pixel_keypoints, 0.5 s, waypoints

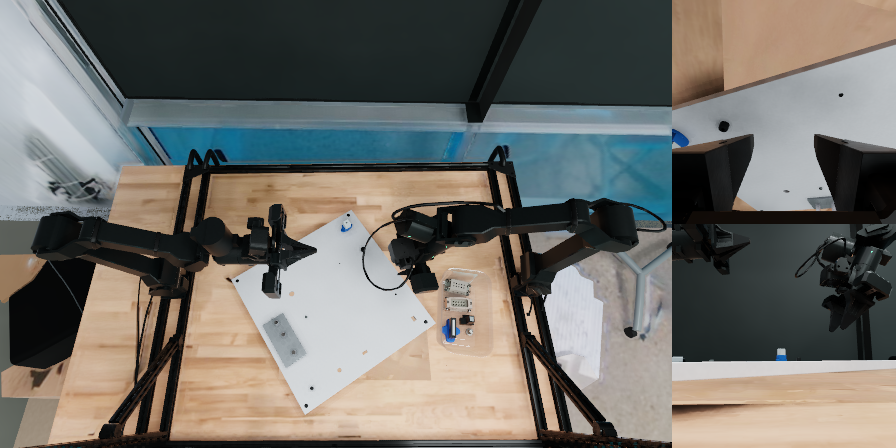R 156 97 972, -43 42 80, 20 91 -37, 47. Camera 1028, -1 -43 -90

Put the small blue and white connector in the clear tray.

R526450577506480567518505572
